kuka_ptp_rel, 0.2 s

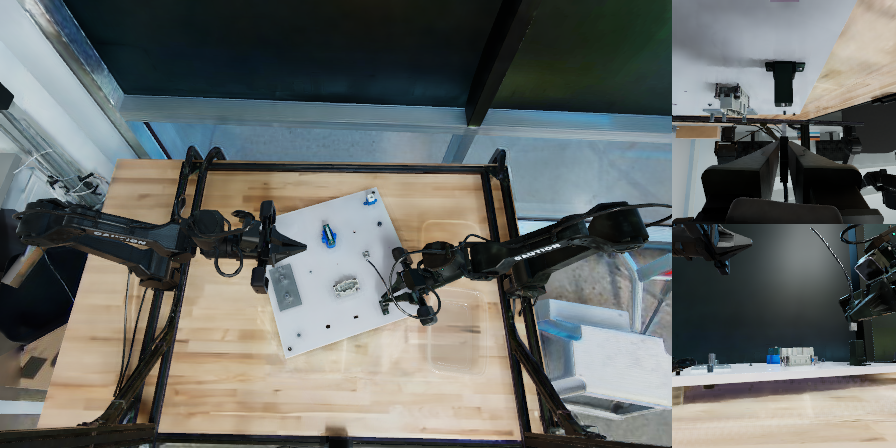R joints 2 74 23 21 -14 -8, 349 53 112, 82 28 -51, -31 95 1, 8. Camera 467 296 1039, 0 -43 -90, -100 0 0

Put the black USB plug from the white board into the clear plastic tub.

PTP_REL {A1 -1.03, A2 -2.12, A3 2.94, A4 -8.19, A5 -2.34, A6 -4.78}
GRIP(0.0)
